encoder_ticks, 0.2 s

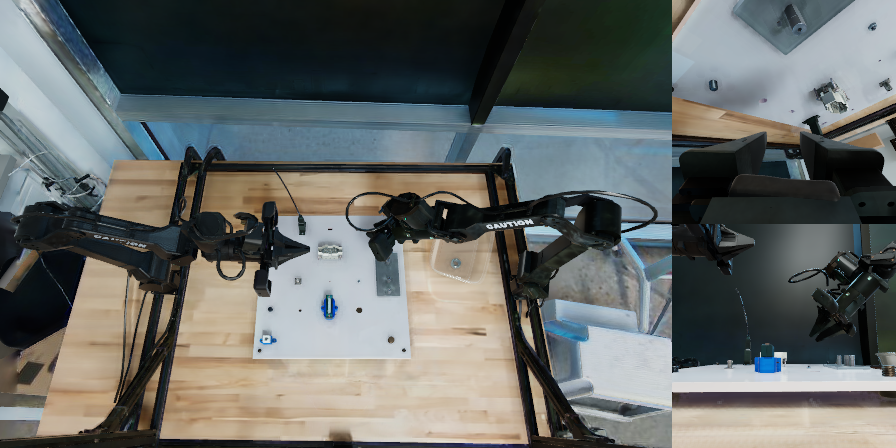R joints -17 88 43 2 3 24, 381 -130 106, 67 -27 -69, 58 77 27, 32. Camera 476 293 1050, 0 -42 -91, -100 0 0
1850,3045,2536,2076,2088,2326,32

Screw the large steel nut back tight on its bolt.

1860,2979,2525,1961,2121,2434,33
